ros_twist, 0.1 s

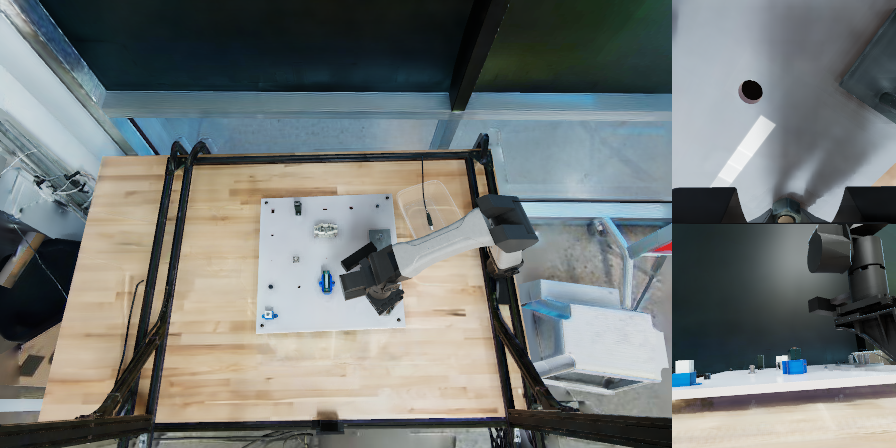R 311 116 43, 0 1 -100, -83 -55 -1, 20. Camera 432 317 1076, 0 -40 -92, -100 2 -1

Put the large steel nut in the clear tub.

twist: {linear: {x: 0.005, y: 0.007, z: 0.000}, angular: {x: -0.05, y: -0.01, z: 0.32}}
gripper: {position: 0.000}
